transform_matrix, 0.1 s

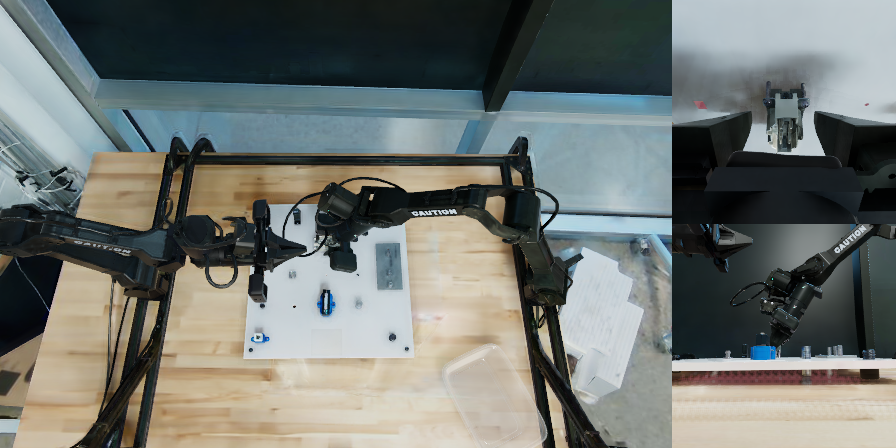R 499 -118 48, 52 2 -86, -2 100 1, 55. Camera 467 283 1053, 1 -41 -91, -100 0 -1
matrix: -0.855 -0.023 0.518 0.499 -0.017 1.000 0.017 -0.118 -0.518 0.006 -0.855 0.048; gripper: 0.055

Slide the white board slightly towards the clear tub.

matrix: -0.855 -0.022 0.518 0.499 -0.014 1.000 0.019 -0.118 -0.519 0.009 -0.855 0.044; gripper: 0.051
